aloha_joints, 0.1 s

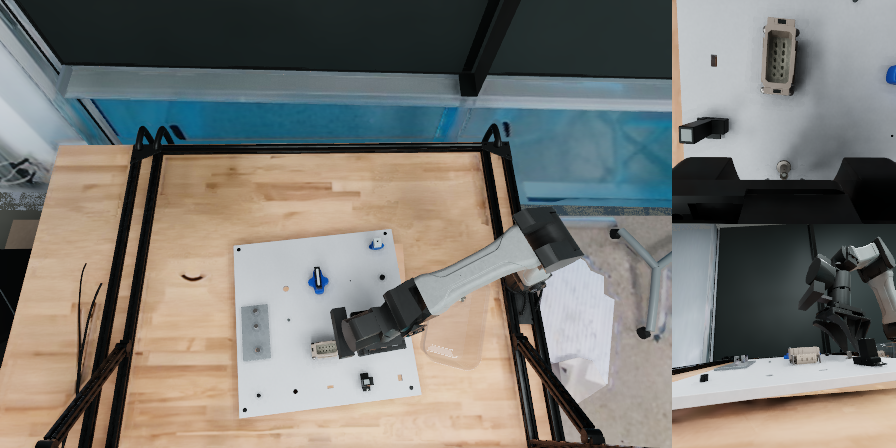R joints 22 107 78 -50 3 11, 317 128 57, 19 2 -98, 19 -98 2, 36. Camera 446 308 1057, -2 -40 -92, -100 1 1
[0.384, 1.865, 1.355, -0.879, 0.049, 0.189, 0.49]

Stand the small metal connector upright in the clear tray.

[0.377, 1.902, 1.358, -0.831, 0.036, 0.184, 0.49]
